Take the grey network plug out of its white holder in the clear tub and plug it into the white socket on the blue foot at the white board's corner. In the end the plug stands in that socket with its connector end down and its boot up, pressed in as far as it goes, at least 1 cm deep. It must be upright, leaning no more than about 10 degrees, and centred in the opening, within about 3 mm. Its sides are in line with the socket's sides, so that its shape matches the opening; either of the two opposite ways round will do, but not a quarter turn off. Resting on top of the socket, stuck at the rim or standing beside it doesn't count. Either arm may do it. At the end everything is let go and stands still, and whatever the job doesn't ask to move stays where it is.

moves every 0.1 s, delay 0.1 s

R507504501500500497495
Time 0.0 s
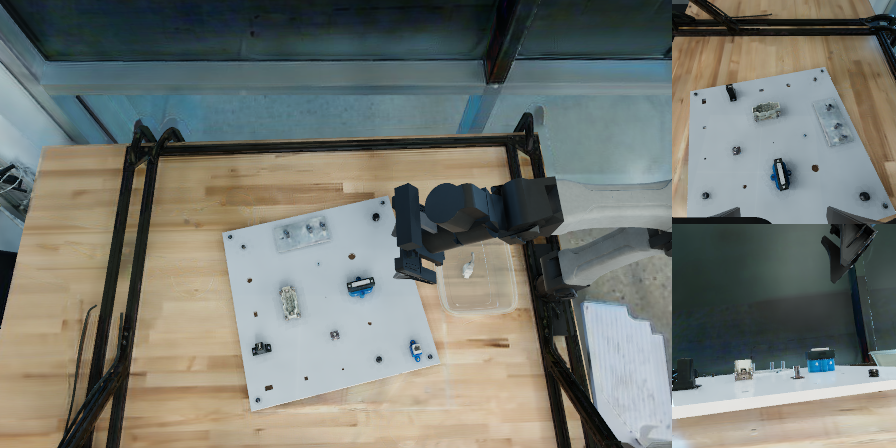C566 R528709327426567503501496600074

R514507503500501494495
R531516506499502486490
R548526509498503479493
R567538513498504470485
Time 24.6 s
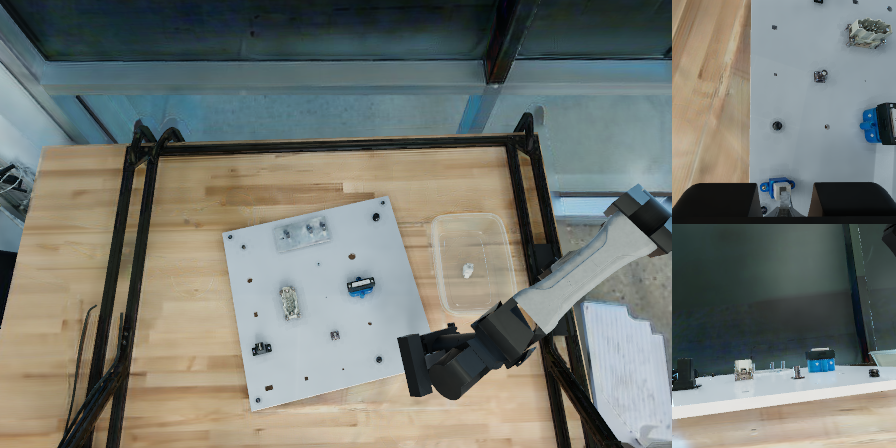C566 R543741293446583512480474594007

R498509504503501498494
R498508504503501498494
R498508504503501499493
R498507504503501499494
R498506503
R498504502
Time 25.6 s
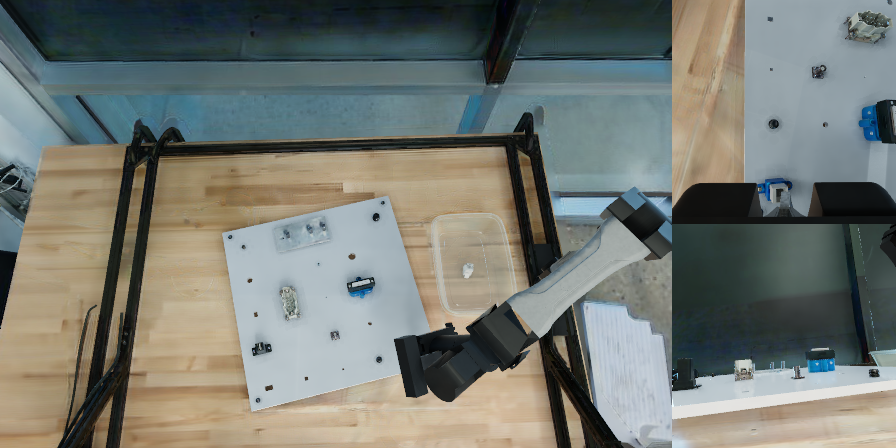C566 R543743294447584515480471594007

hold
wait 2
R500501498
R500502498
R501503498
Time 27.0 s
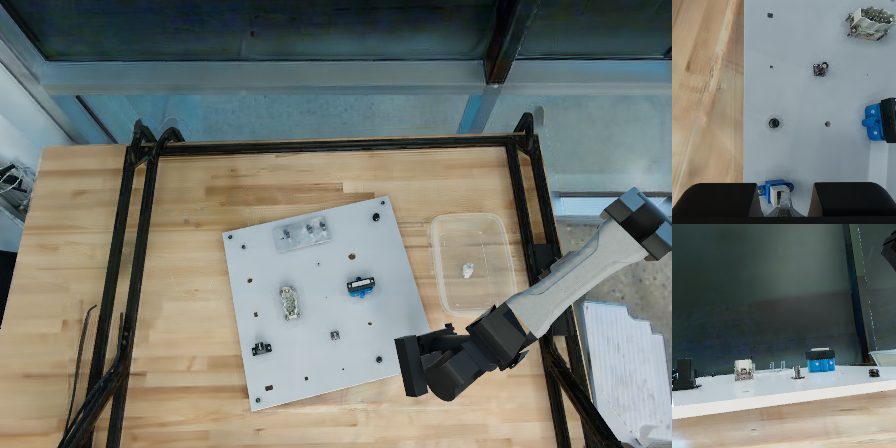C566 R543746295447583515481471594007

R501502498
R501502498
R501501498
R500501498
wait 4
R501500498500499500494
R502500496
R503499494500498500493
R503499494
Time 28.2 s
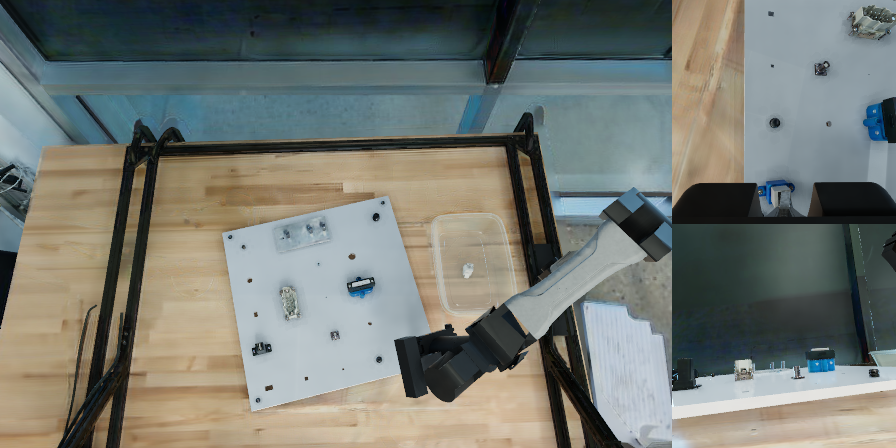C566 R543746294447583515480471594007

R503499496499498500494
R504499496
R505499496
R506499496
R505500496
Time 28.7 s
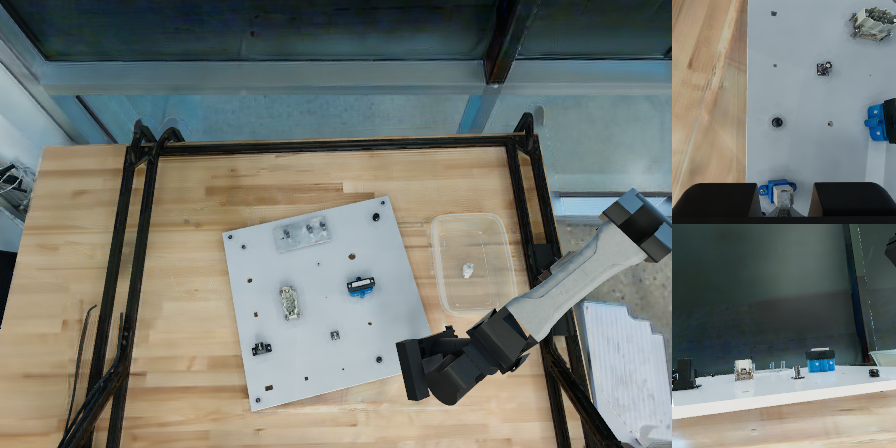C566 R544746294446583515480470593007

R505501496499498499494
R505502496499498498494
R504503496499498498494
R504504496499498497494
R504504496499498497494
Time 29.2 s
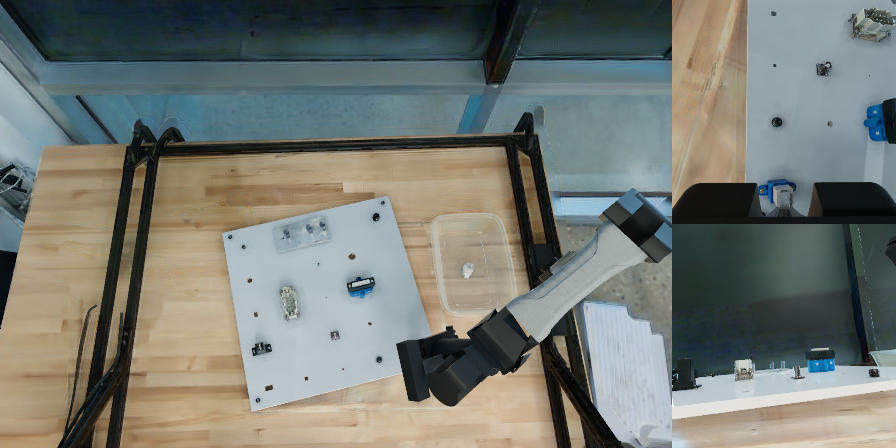C566 R544746294446583516480469593007

R504504496499498497494
R504502496498498497494
R504502496498498497494
R504502496498498497494
R504502496498498497494
R504502496498498497494
R504502497499498498494
R504502497
R504502497
R504502497
R504502497
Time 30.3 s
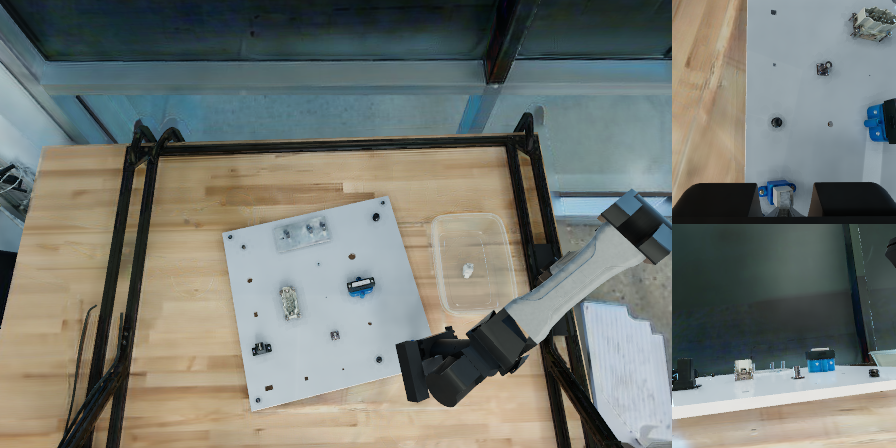C566 R543747294446583516480469593007

R504502497
R504502497
R503502497
R503502497
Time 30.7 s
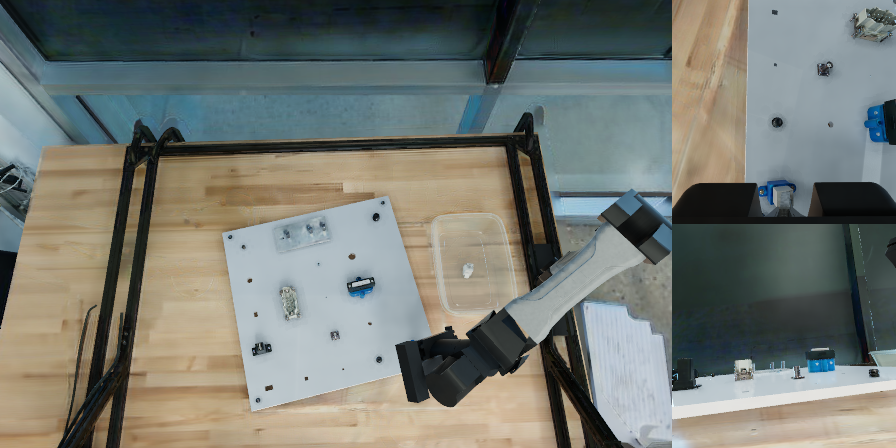C566 R543747294446583516479468593007

R503502497
R502502499496501496494
R500502502494503495494
R500502502493503492494
R501503501493502490493
R501503500493501489494
R500503502494501489494
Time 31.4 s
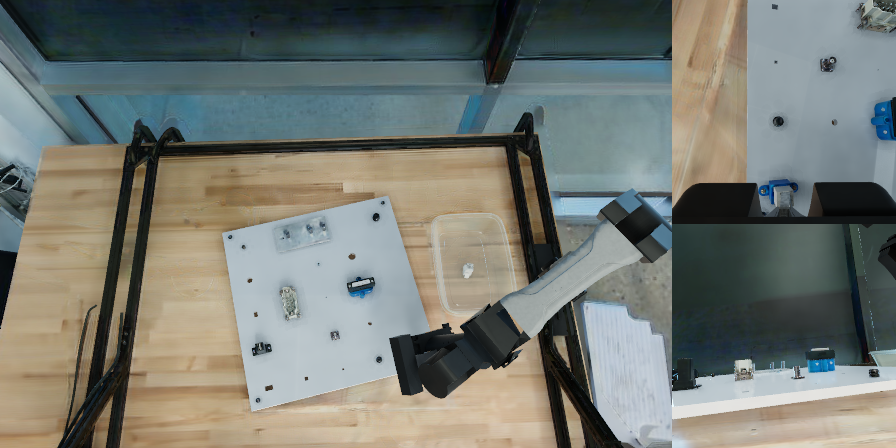C566 R543747294452587512479476595007

R501503502494500489494
R500503502495500489493
R500504502495500489494
R500504502495500489494
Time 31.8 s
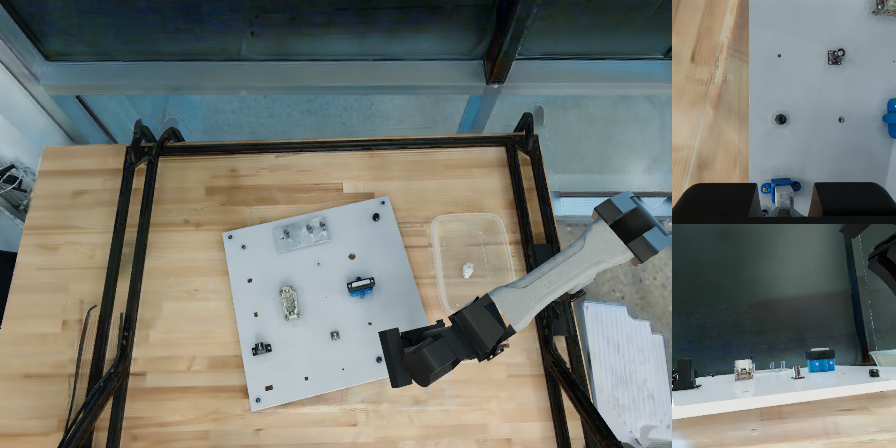C566 R543747294460592506477484596007

R500504501495500489494
R500505501495500489494
R499505501495500489494
R499504501495500490494
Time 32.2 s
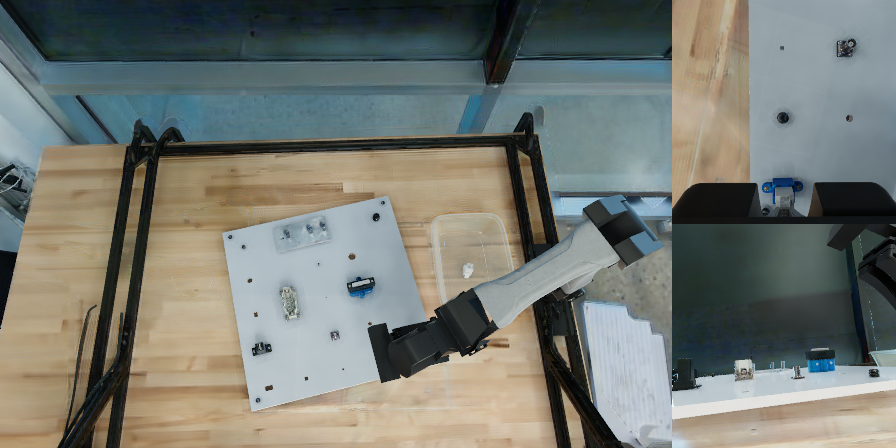C566 R543749295470595501476491597007

R499503500496500493494
R499502499498500496494
R499503500
R498505500
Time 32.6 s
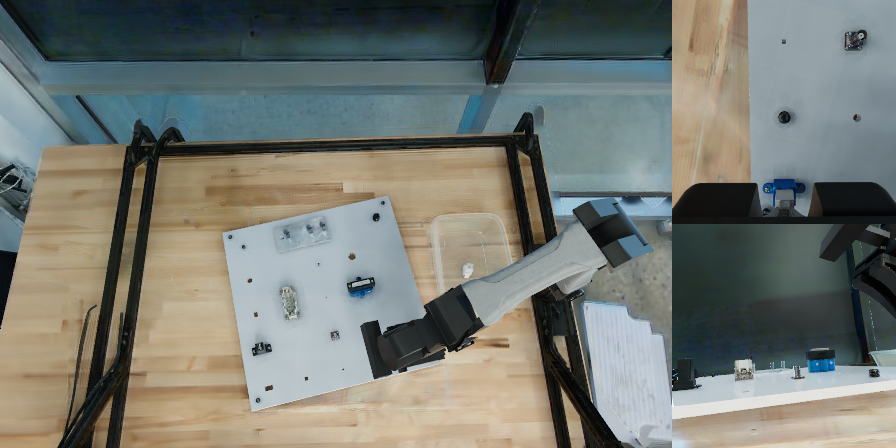C566 R543750295476597498476496597006

R498504500
R499504500
R499504500
R499504500
R498504500
R499504500
R499504500
R498504500
R498504500
R499504500
R499504500
R498504500
R498504500
R499502500
R499500500
R499500500500501498528
R499499500500501498528
R499498500500501499524
R496498509504503501500
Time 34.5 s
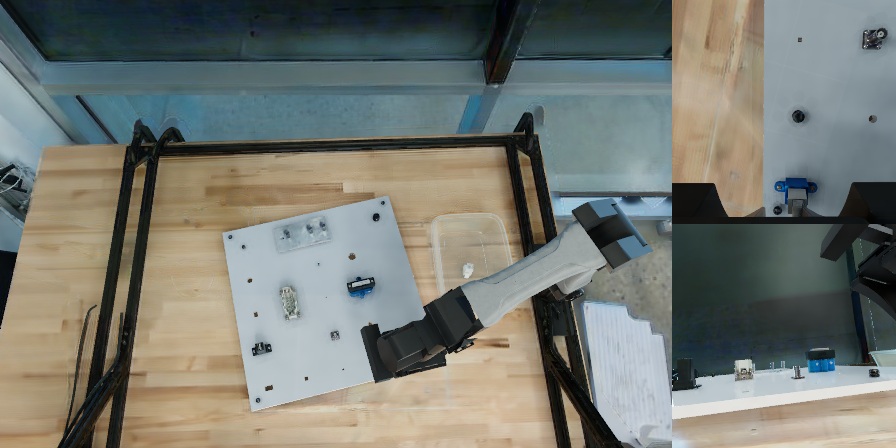C566 R544749292478597493473501596034

R496493513506504501500
R496489513505503501500
R498477513505503501500
R499465512505503502500
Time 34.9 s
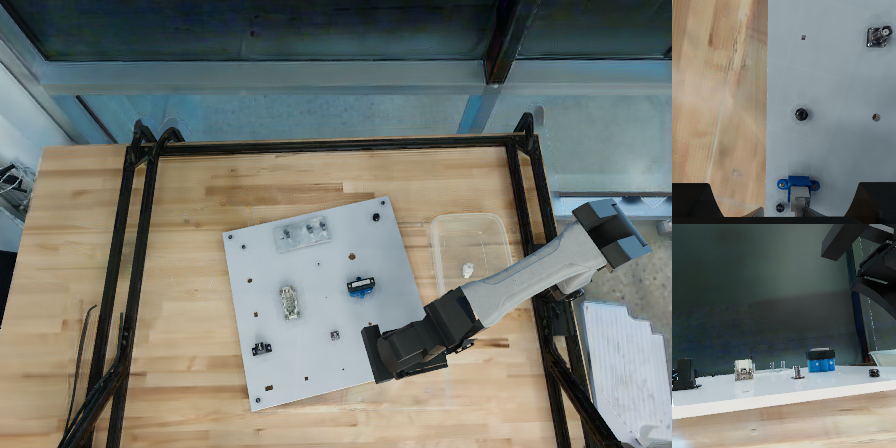C566 R545749292480598493473502596034

R498454512505504503500
R496446513505504505500
R496448515506504507500
R496451516506504507500
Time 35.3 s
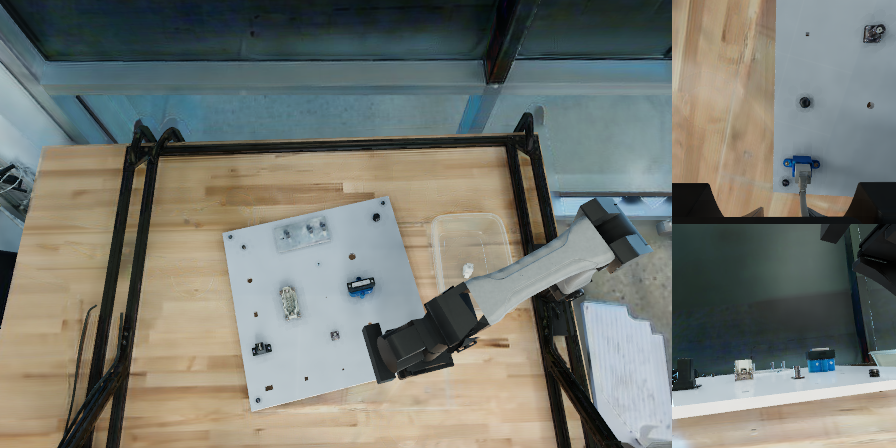C566 R546740291484598492473503596034

R496459516505504508500
R495466517506504508500
R494475518506504508500
R492479518506504508500
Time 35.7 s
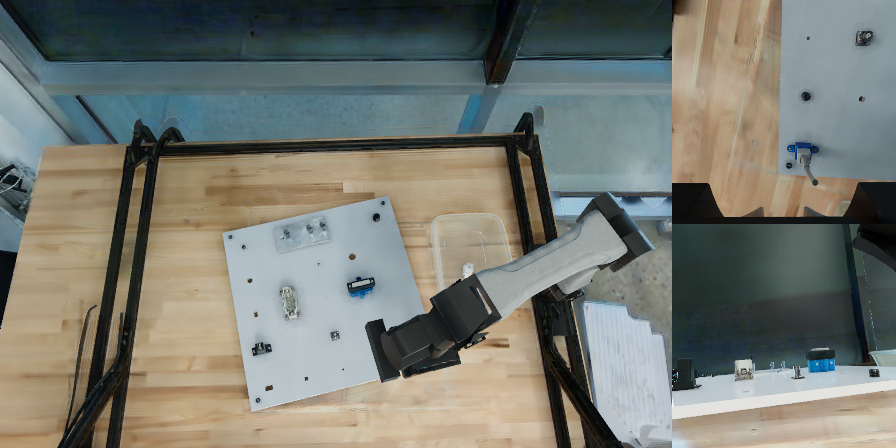C566 R548732291485599492473504596034

R490481516506504509500
R488481516506504510500
R486481515505504511500
R486481515505504511500
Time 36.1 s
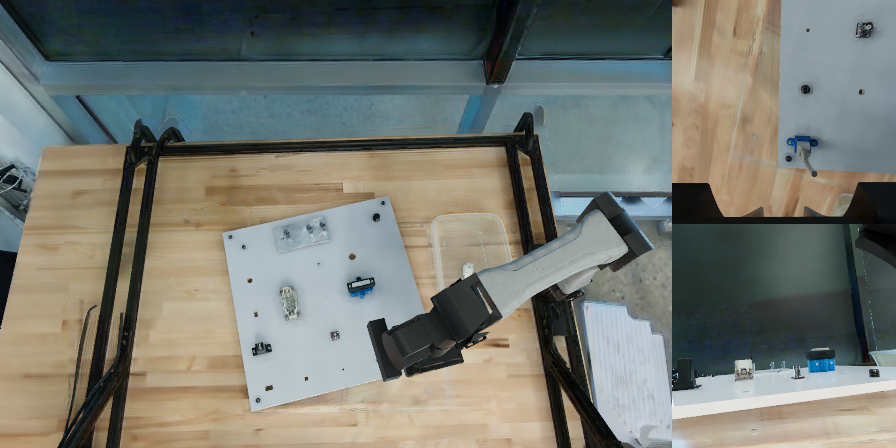C566 R549732291487599492473504596034

R487484515506504510500
R490489514506503508500
R492497514507503505500
R495502512506502502500
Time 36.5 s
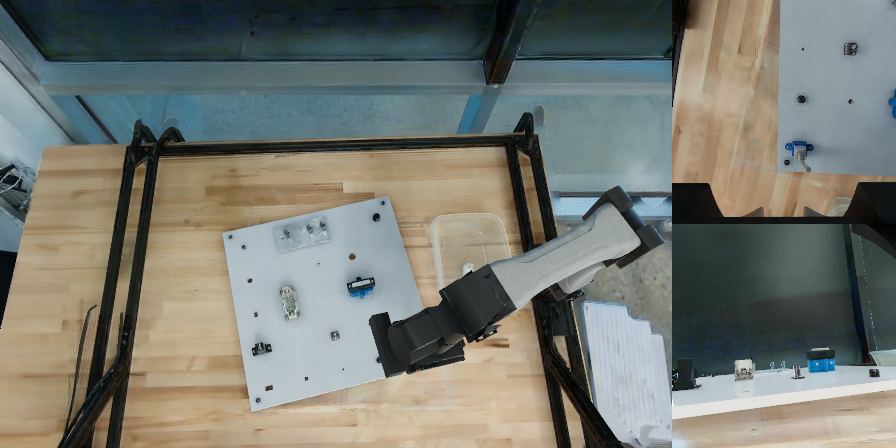C566 R547727292479598492473502596034

R496503509505502501500
R498502505503501500500
R499503503
R500502500
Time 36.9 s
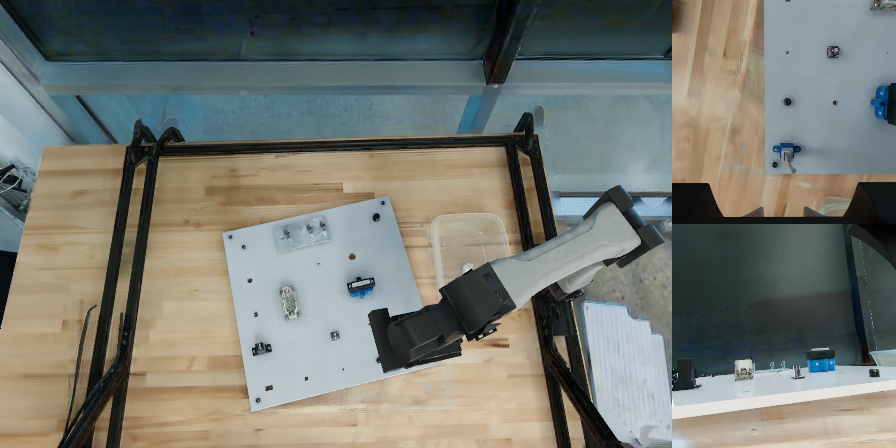C566 R546727294477597497475497597034

R500502499
R501502499
R500502499
R500502499
R500502499
R500502499
R500502499
R500502499
R500502499
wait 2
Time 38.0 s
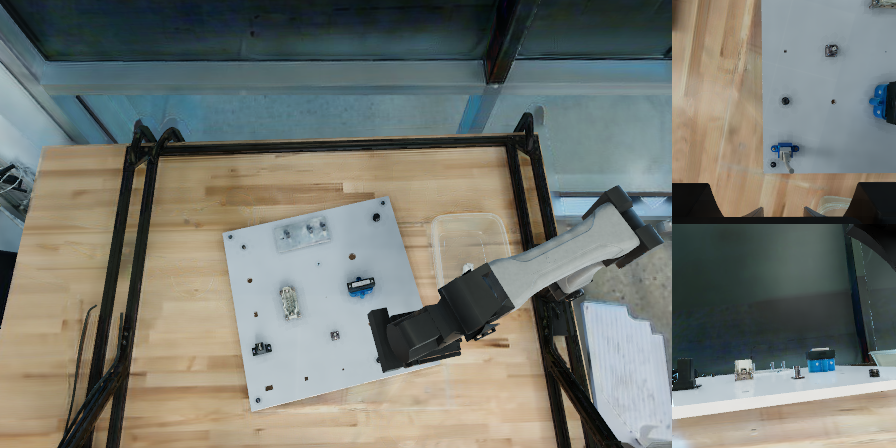C566 R546727295478597498476497597034

hold
hold
hold
hold
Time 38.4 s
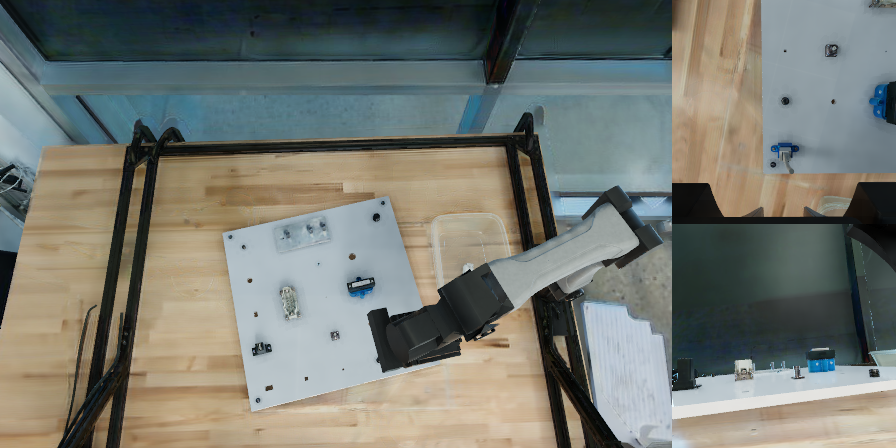C566 R546727295478597498476497597034

hold
hold
hold
hold
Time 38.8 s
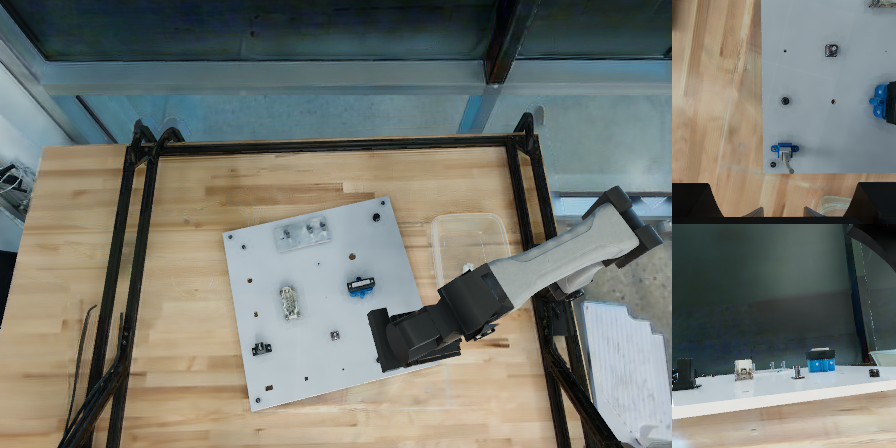C566 R546727295478597498476497597034

hold
hold
hold
hold
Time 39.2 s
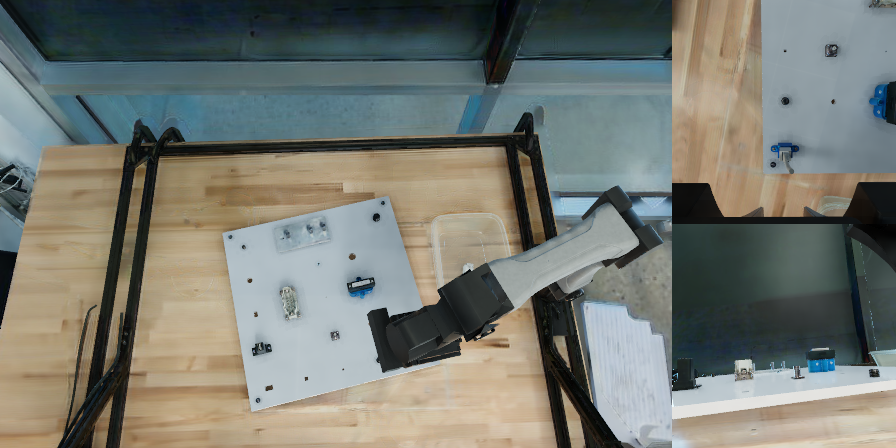C566 R546727295478597498476497597034

done
